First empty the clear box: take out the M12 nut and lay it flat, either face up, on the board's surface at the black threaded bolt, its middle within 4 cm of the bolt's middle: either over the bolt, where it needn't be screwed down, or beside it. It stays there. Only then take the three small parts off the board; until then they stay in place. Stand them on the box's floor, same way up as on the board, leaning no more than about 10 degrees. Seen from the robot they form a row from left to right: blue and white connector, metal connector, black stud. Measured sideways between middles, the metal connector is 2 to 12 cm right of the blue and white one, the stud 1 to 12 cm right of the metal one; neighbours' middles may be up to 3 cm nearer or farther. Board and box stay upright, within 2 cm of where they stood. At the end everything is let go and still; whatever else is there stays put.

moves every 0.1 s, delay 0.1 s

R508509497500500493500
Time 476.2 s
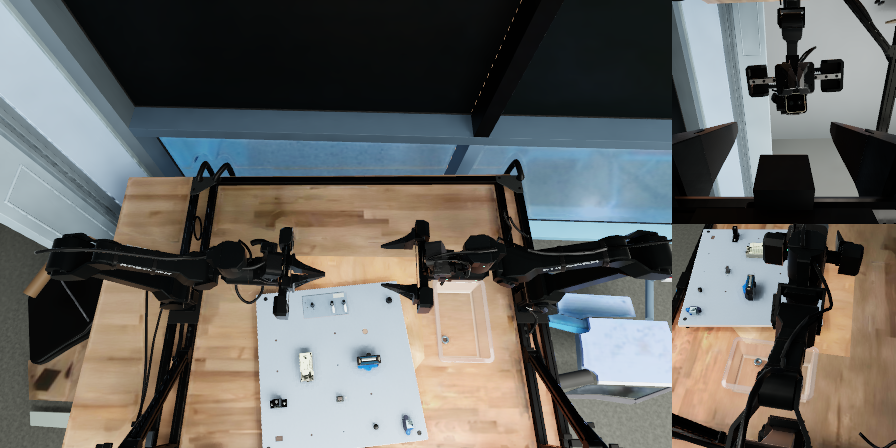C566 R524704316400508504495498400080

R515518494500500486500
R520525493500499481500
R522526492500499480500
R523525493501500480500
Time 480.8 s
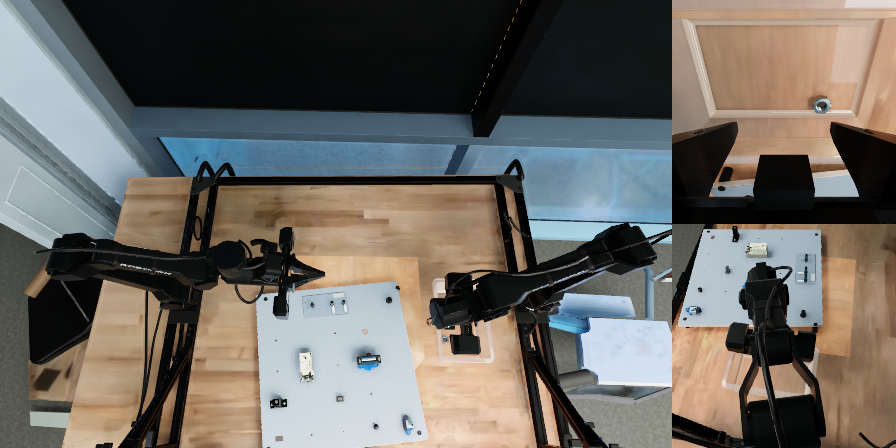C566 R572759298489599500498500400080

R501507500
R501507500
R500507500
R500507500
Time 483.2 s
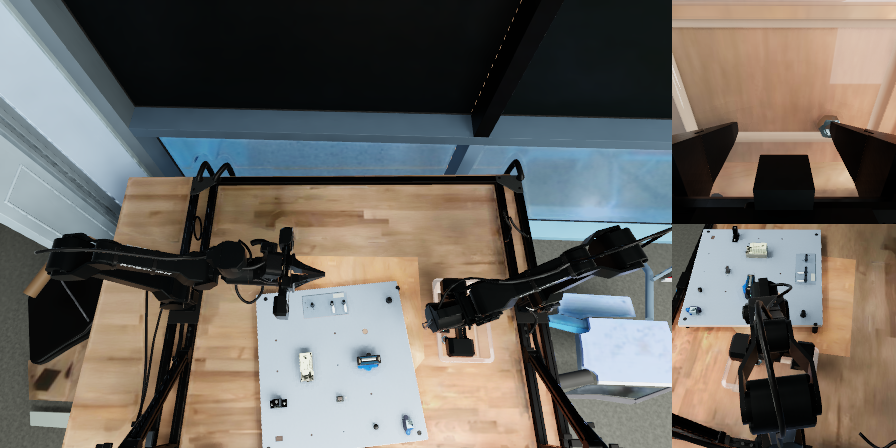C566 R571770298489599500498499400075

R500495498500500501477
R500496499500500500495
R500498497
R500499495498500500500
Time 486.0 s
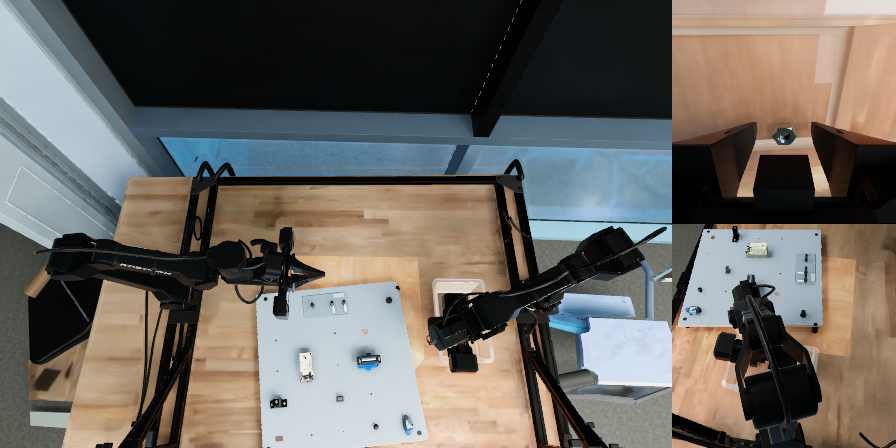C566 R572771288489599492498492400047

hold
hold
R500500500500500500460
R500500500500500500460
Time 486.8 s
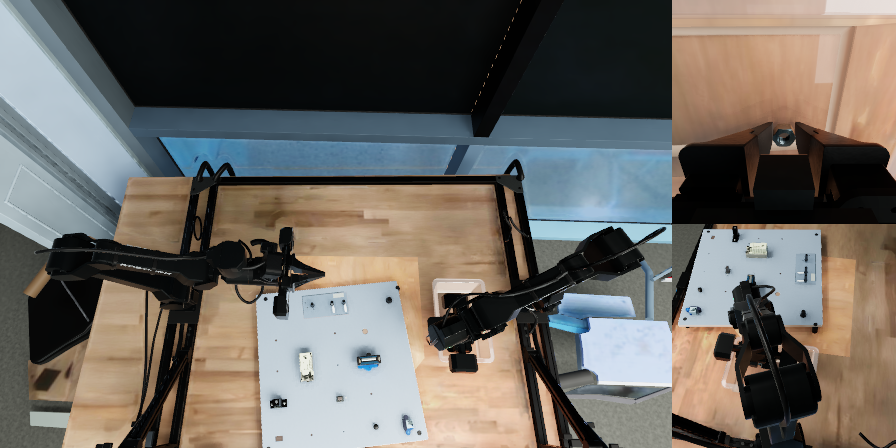C566 R572771288489599492498492400019

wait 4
R500487500
R500474501
R500464499
R501462499
R498463497
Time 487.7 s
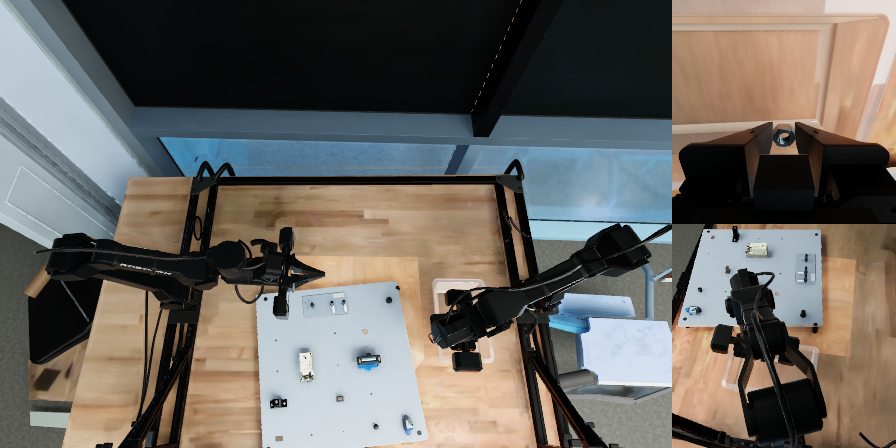C566 R572761288489599492498492400019

R498466496
R499480497
R500493499
hold
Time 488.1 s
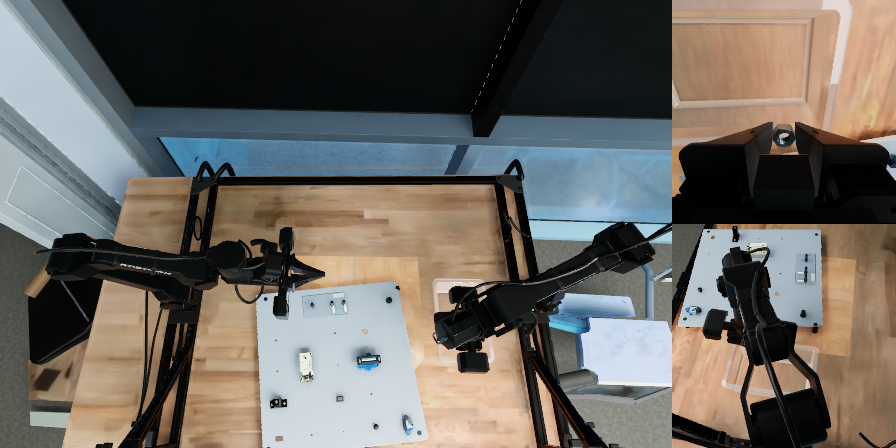C566 R571751286489599492499492400018

hold
R492501491500498500490
R483502483500497501490
R477503477500495501490
R475503476501495501490
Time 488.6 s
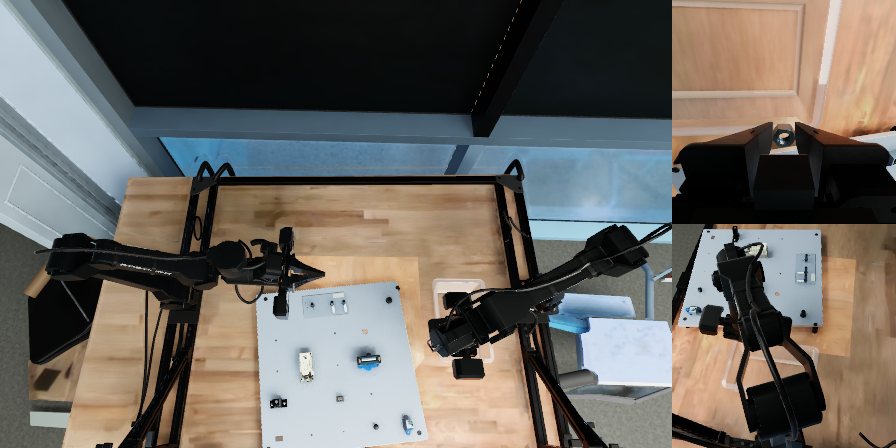C566 R567751282489599491501492400018

R475503475501494500490
R475503475501494500490
R475502475500494501490
R476502475500494501490
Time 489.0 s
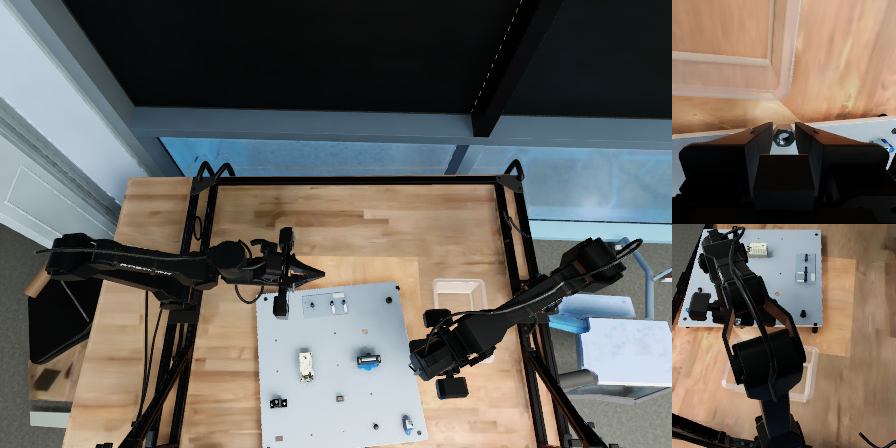C566 R556753273490599492509493401018

R476503475501494501490
R475503475501494501490
R475503475501494500490
R475502475500494500490
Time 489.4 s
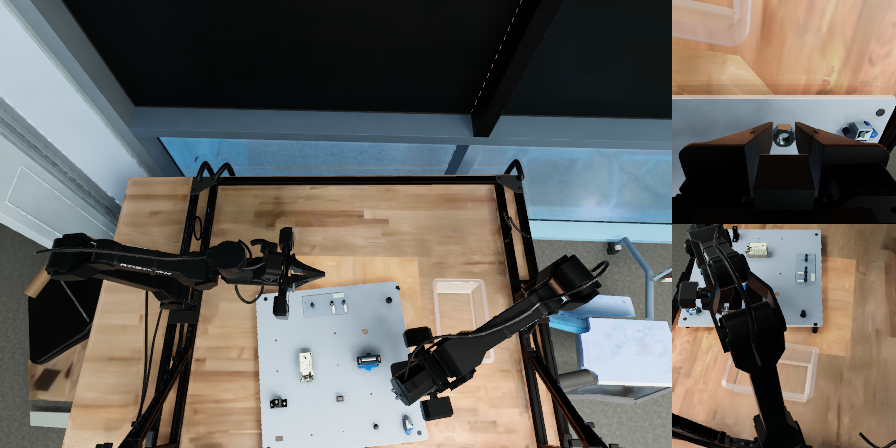C566 R546755263490599492517494402018

R476502475500494501490
R476502476501494501490
R477503477501494500490
R479503480501494500490
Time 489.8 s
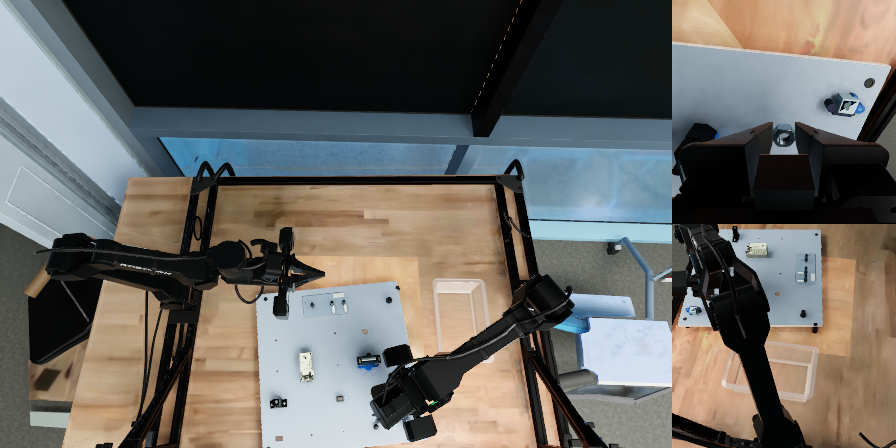C566 R536756254490599492525495403018

R485503485500495501490
R489506489
R492509492
R493508493
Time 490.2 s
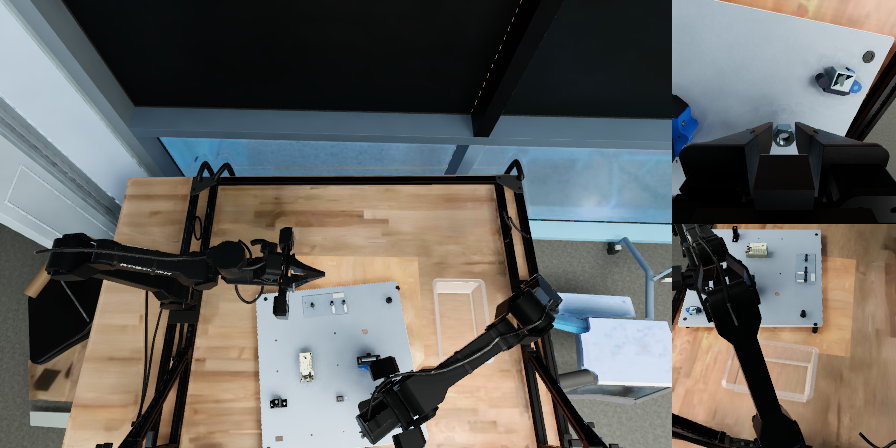C566 R530759249490599492531495405018

R494506494
R496505495
R498503497
R499504498
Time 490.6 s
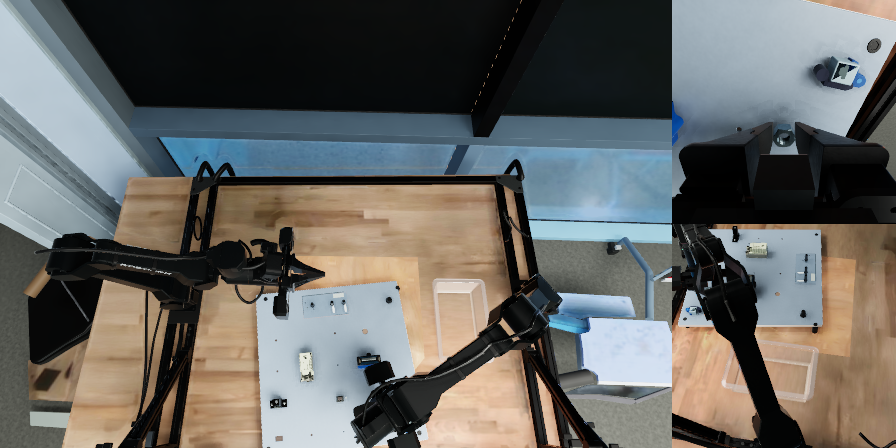C566 R528762247490599492531495405018

R498505499
R499506499
R499505499
R499505499
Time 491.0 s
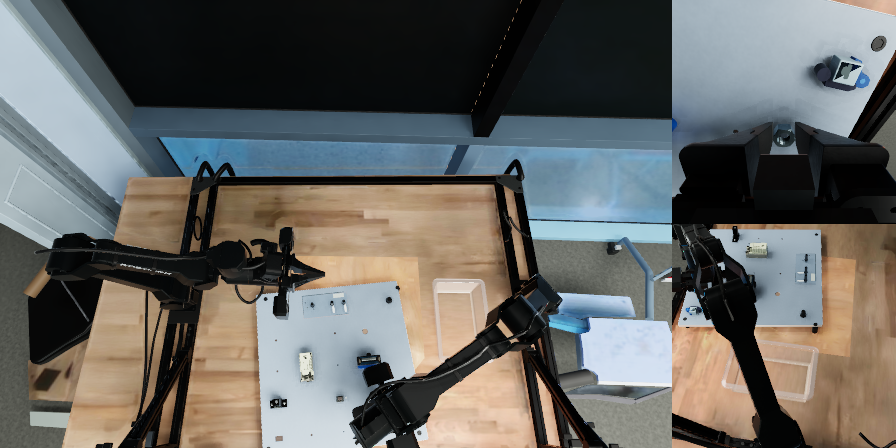C566 R527763246490599491531495405018

R499503499
hold
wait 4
R500499500500500500540
R500499500500500500540
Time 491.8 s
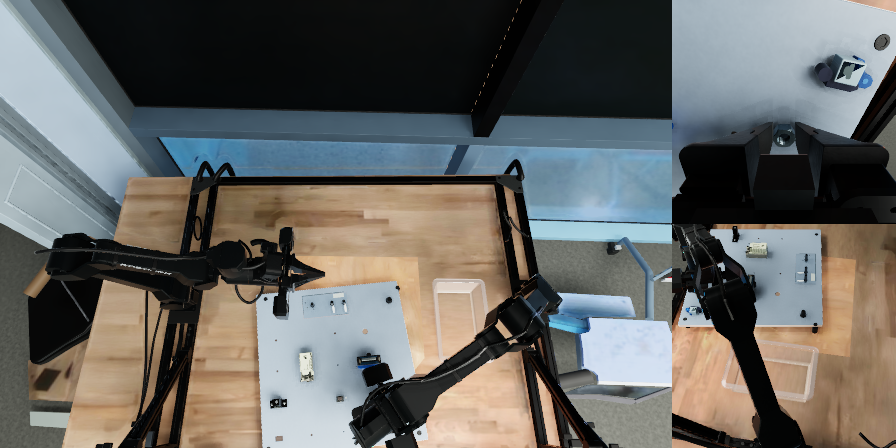C566 R527764246490599491531495405021

R500500500500500500534
R500500500500500500514
hold
hold
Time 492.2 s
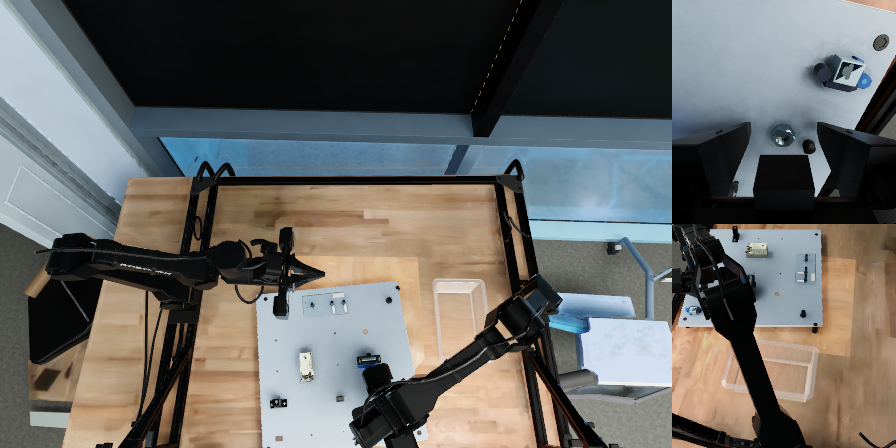C566 R527764246490599491531495405057

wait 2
R502489499
R504478499
R511480496501505499500
R519488493502509499500
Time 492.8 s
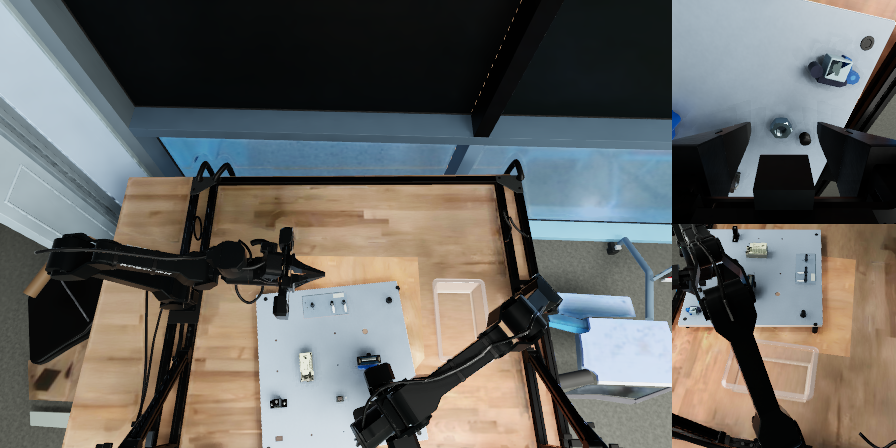C566 R528759245490599492530495405057

R522497492503511499500
R519500493502509499500
R516501494501507499500
R510501497501505500500
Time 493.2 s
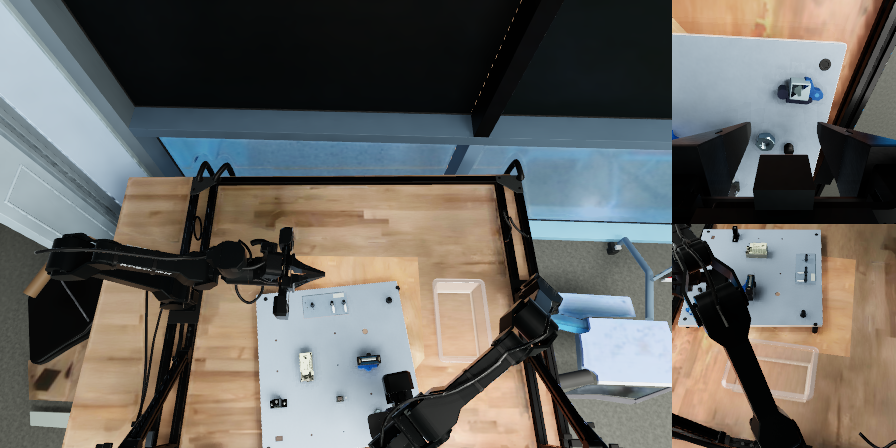C566 R536758242491600497517498402057

R508501498501504500500
R507500497501504500500
R507500497500504499500
R507500498
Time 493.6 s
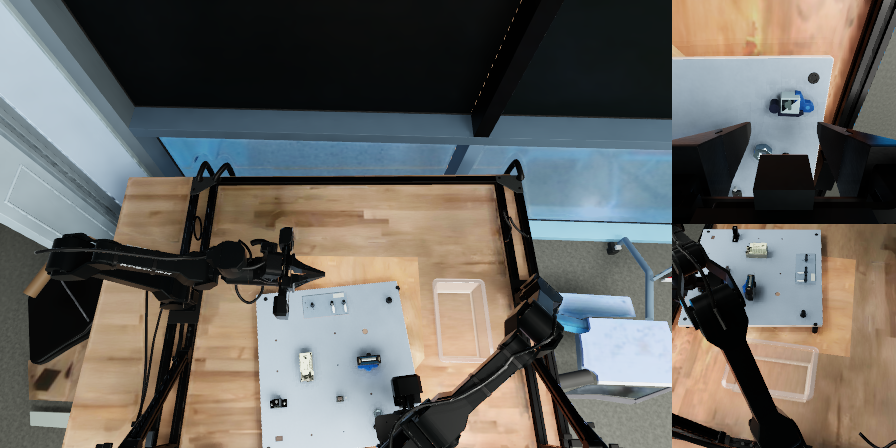C566 R539758241491600499512500401057

R506500498500502500500
R505500498501503500500
R506500498501503500500
R504500499
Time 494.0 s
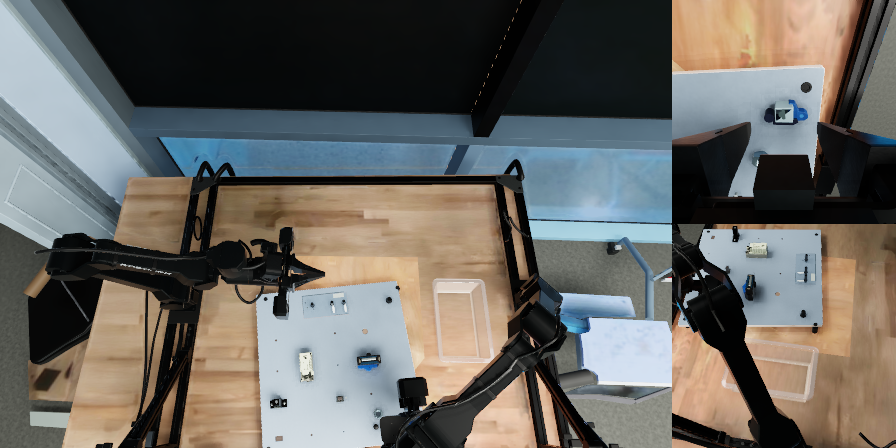C566 R542758240491600500508500400057

R502500499
hold
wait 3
R500503501
R499505500
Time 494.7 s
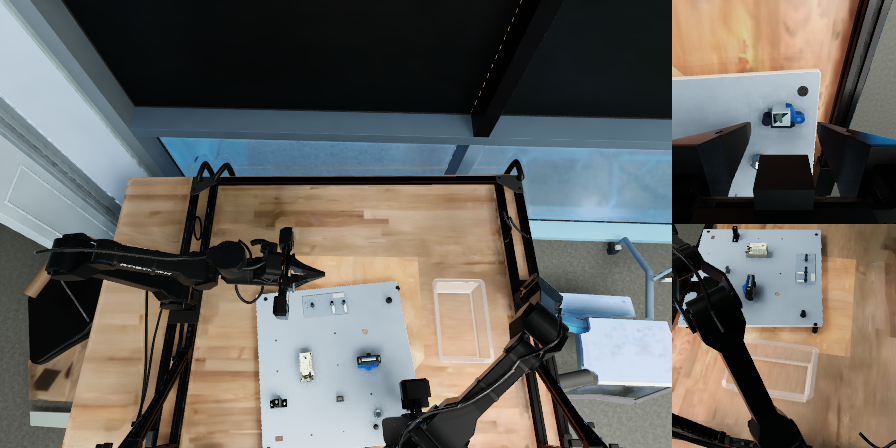C566 R543758239491600500507500400057

R500506500
R500505500
R500506500
R500506500
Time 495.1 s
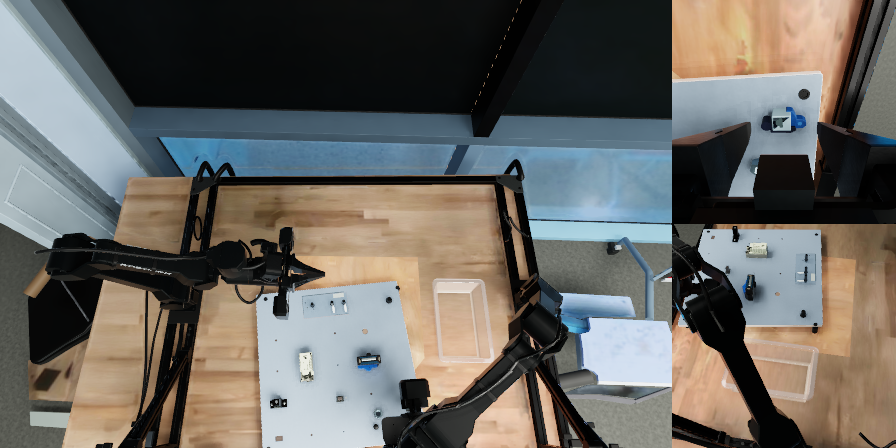C566 R542760239491600500507500400057

R500506500
R500507500
R500506500
R500505500
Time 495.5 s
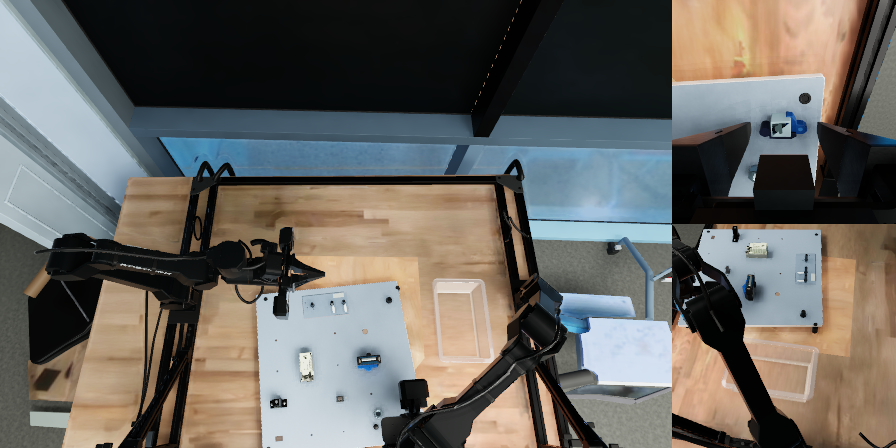C566 R542763239491600500507500400057

R500504501
R501503501
hold
hold
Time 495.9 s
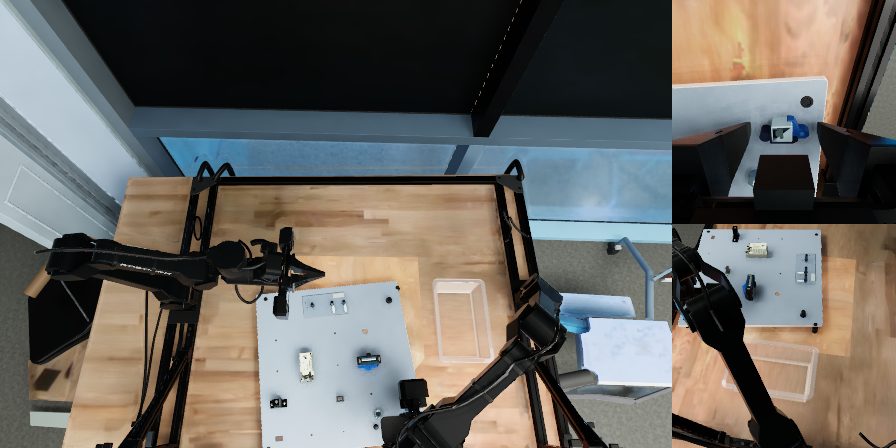C566 R542764239491600500507500400057

hold
R500500500500500500460
R499500499500500500460
R500500500500500500460
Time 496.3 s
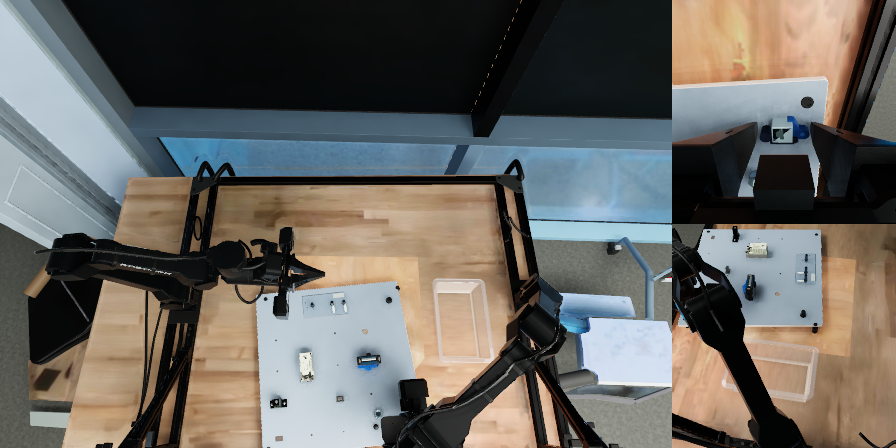C566 R542764239491600500507501400044

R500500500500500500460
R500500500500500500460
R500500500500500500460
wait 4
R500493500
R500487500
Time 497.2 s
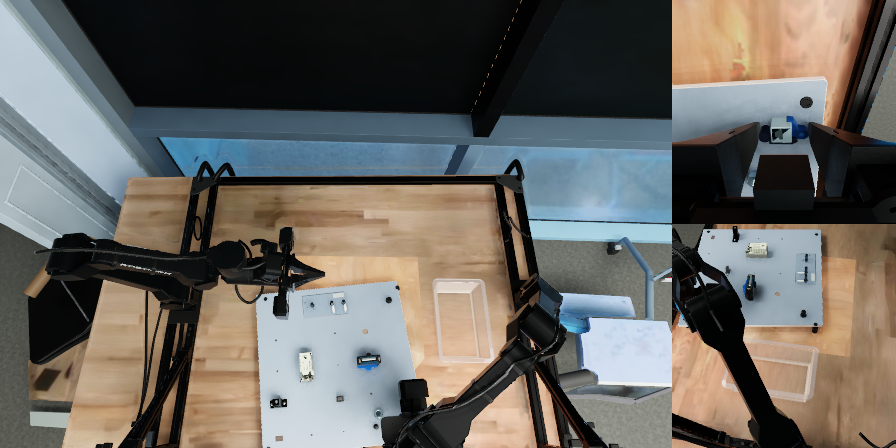C566 R542764239491600500507501400042

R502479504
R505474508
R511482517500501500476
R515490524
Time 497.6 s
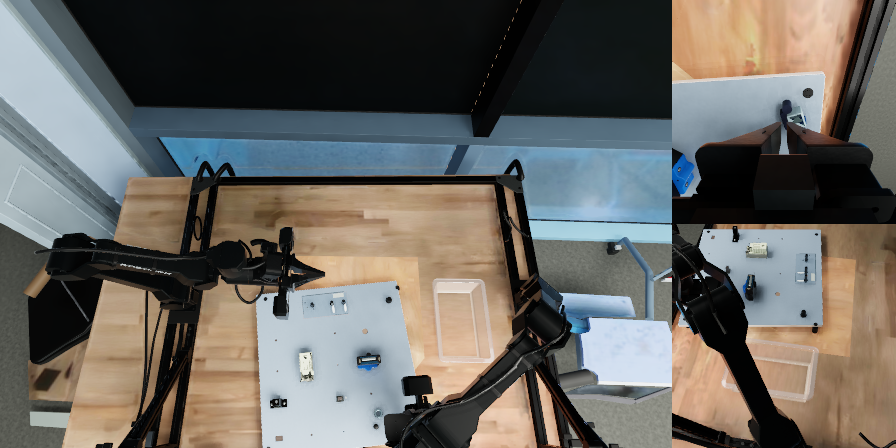C566 R544756242491600500507500400002

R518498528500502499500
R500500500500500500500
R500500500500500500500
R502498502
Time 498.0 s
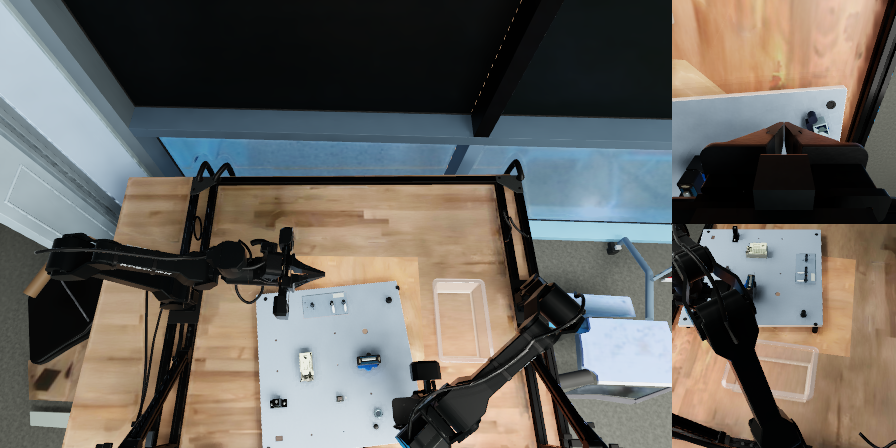C566 R548754247491600500506500400000

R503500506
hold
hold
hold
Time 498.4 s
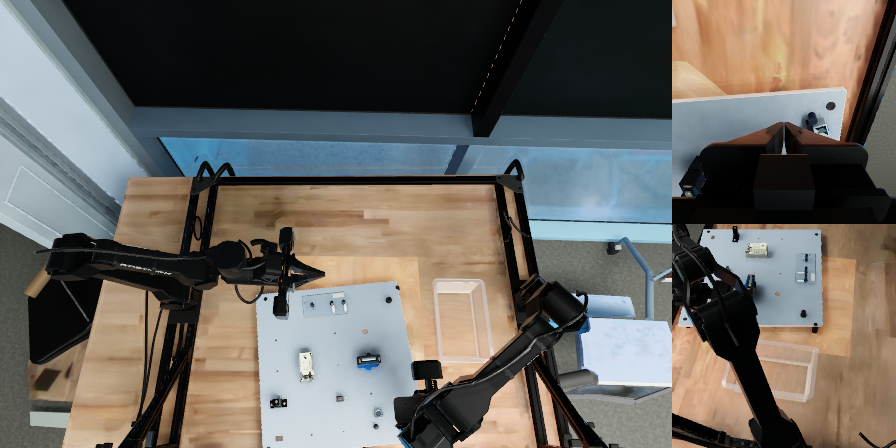C566 R548754248491600500505500400000

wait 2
R499501498499508499540
R497501497499516499540
R497501497499520499540
R498502497499520499540
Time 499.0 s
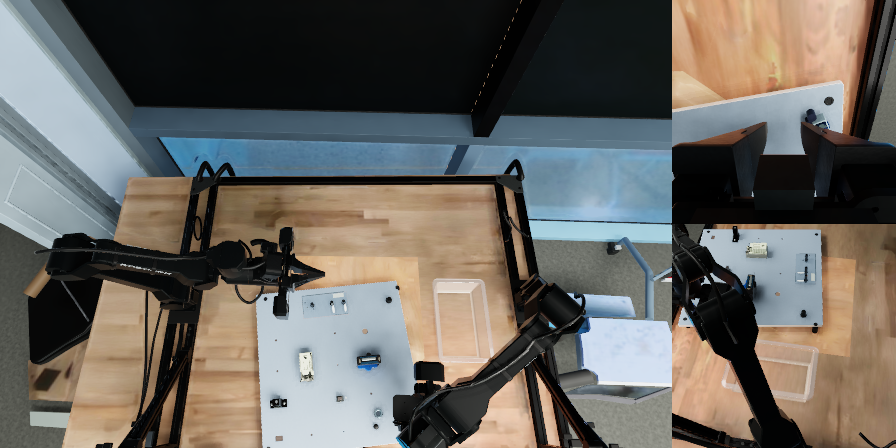C566 R548754247492600500491500400035

R498502497499520499538
R498502496499519499524
R497501497499520499509
R497501497499520498500
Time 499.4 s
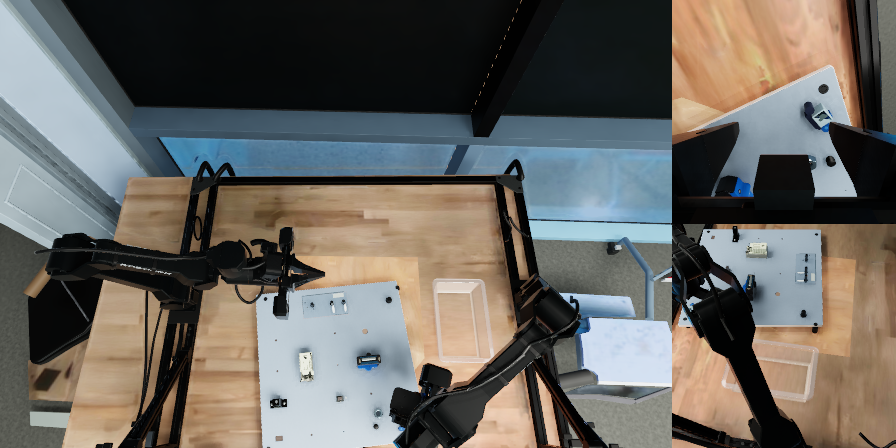C566 R547755246493600502465499406078

R497501497498520498500
R498502496498519499500
R497502496499520499500
R497502497499520498500
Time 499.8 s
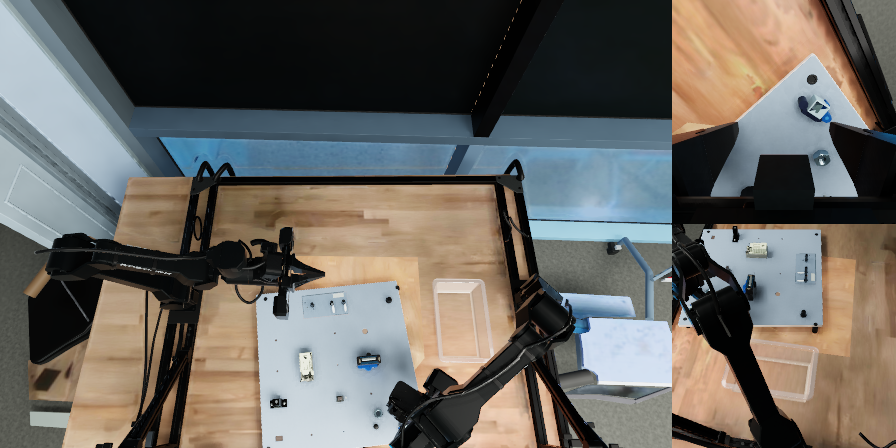C566 R546756245495600502441498420079

R497501497499520499500
R497502496499520499500
R497502496499520499500
R498501497499519499500
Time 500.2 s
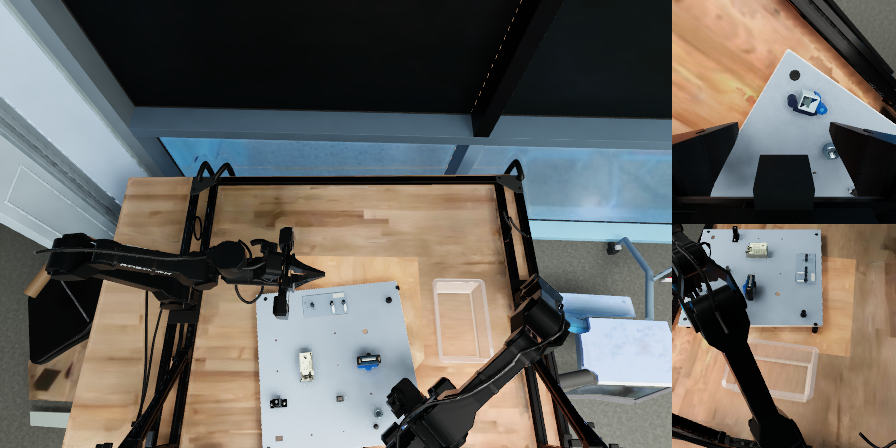C566 R544756243496600502421498439079

R498502497498519499500
R498502497498520498500
R497501496499520498500
R497501497499520499500
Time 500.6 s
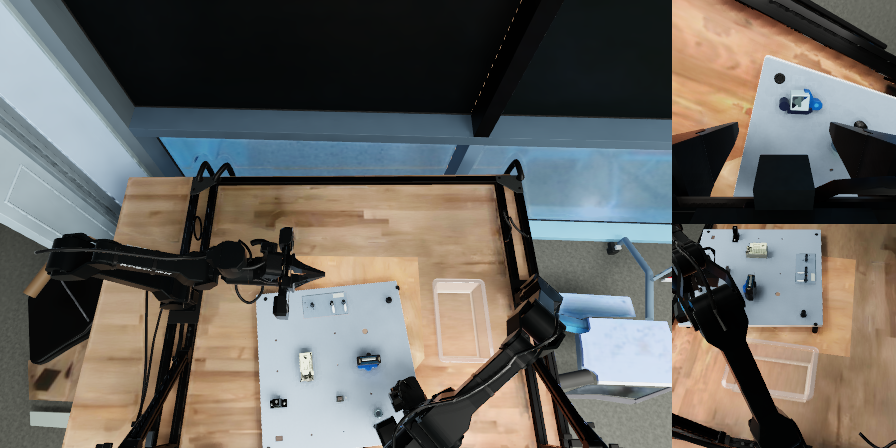C566 R543757242498600501407499463079

R498502497499520499500
R498502497499520499500
R499504498499513499500
R499505498499506499500
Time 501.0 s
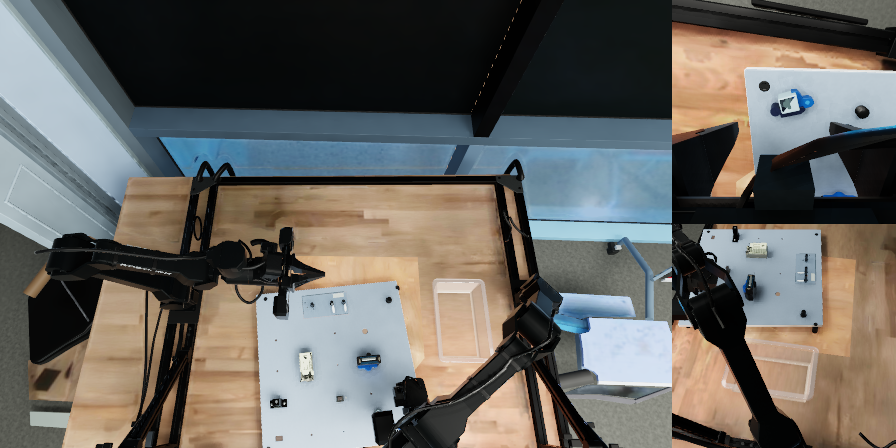C566 R542758241499600501401499489079

R500505499
R499505499
R500506500
R500506499
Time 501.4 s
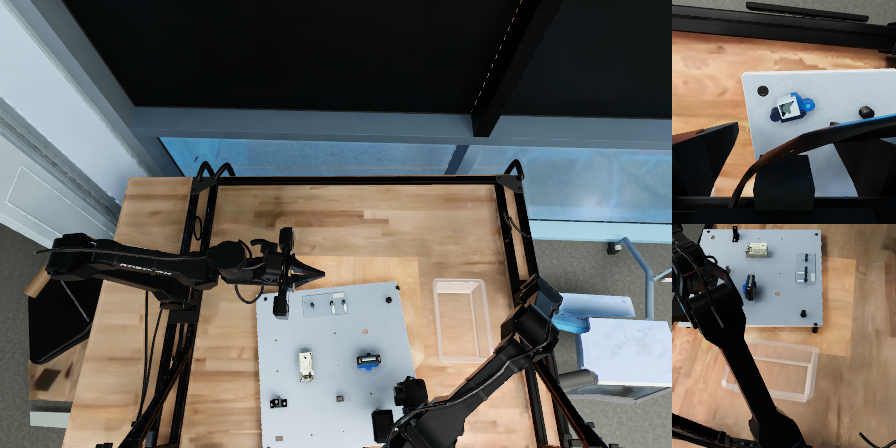C566 R543760241500600501400500492079

R500504500
R500504500
R500506500
R500506500
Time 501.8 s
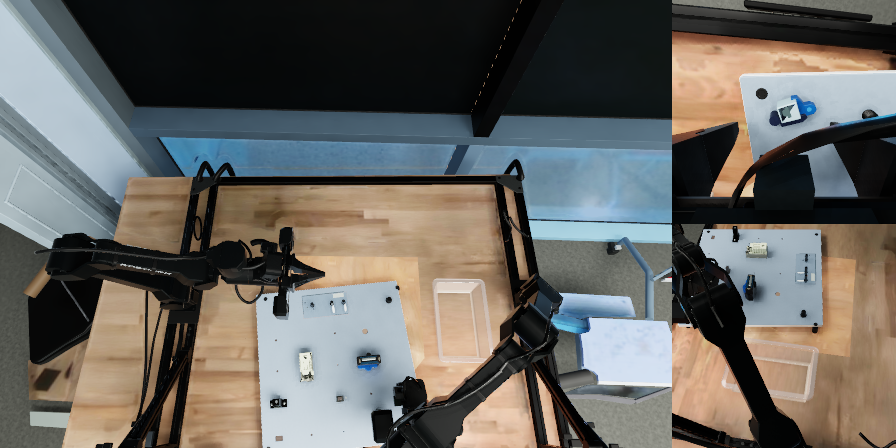C566 R542762241500600501400500492079

R500505500
R500505500
R500503499
hold
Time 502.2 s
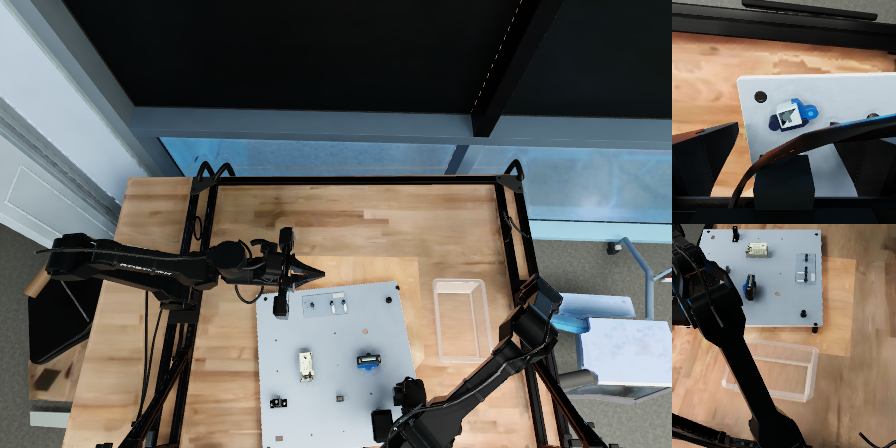C566 R542764241500600501400500492079

hold
hold
R499500501500501500494
R500500500500501500494
R500500500500500500489
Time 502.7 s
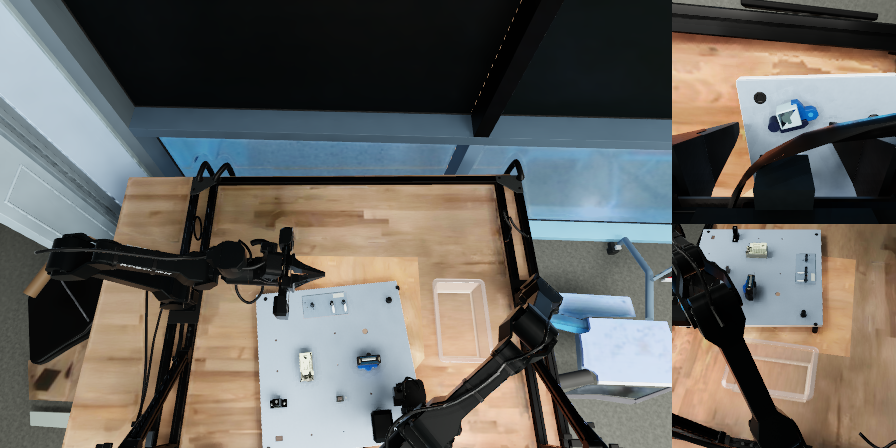C566 R542764241500600501400500492076

R500500500500500500489
R500500499500500500489
R501500499500500500489
R500500500500500500489
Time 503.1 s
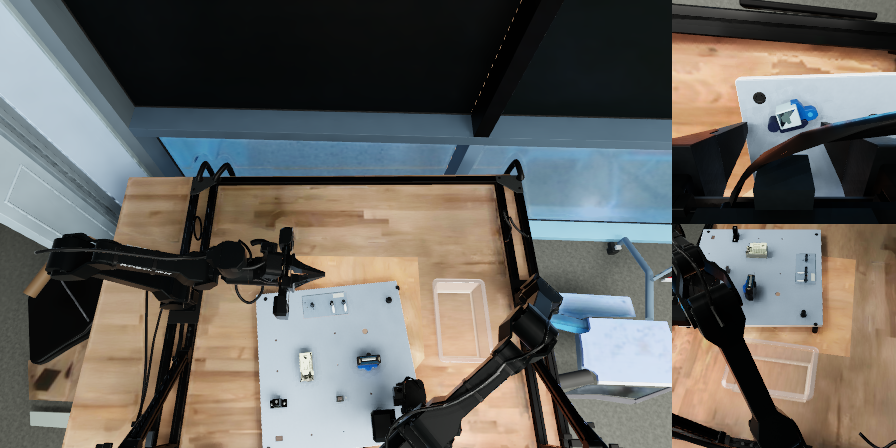C566 R542764241500600501400500493061

R500500500500500500489
R500500500500500500489
R500499500500500500489
R500500500500500500489
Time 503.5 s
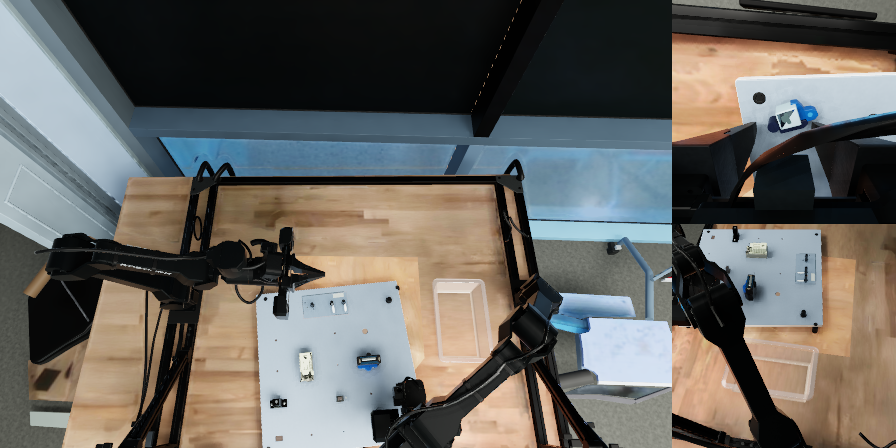C566 R542764241500600501400500493045

R500500500500500500489
R500500500500500500489
R501500499500500500489
R501500499500500500489
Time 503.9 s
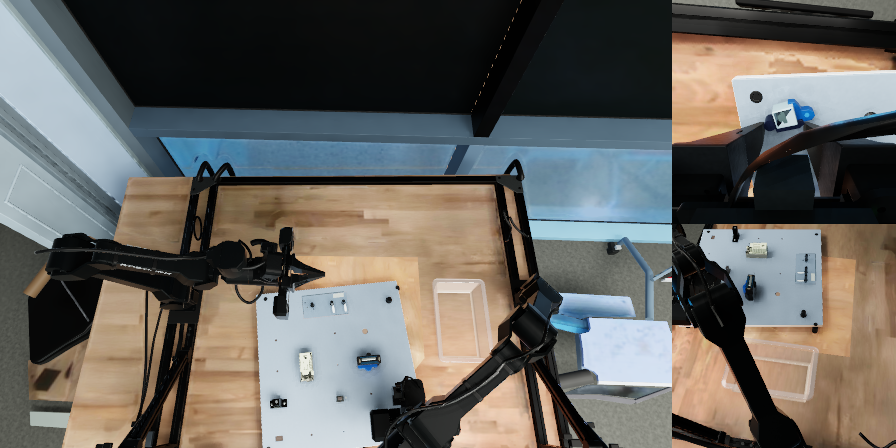C566 R542764241499600501400499493033

R501500499500500500494
R501500500500500500494
R501500500500499500494
R501500500500499500504
